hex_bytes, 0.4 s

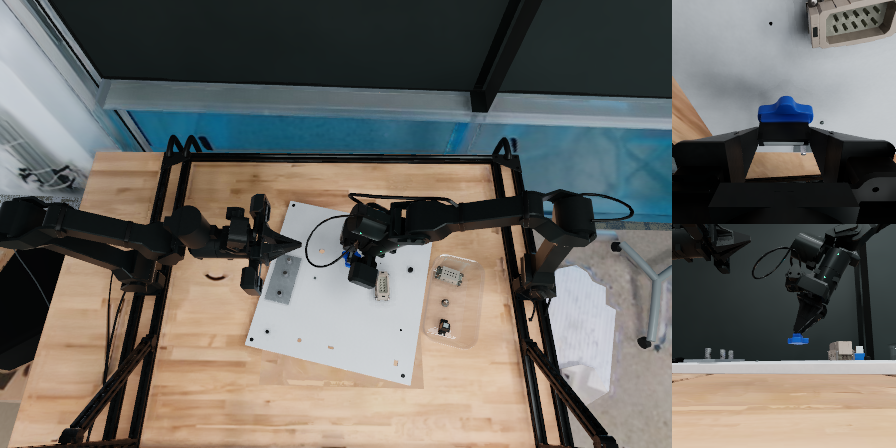R 39 919 358, -49 87 12, -22 1 -98, 47. Camera 1022, 0 91 42, 100 0 0

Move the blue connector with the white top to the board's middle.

899A9F8DE800800800F3A
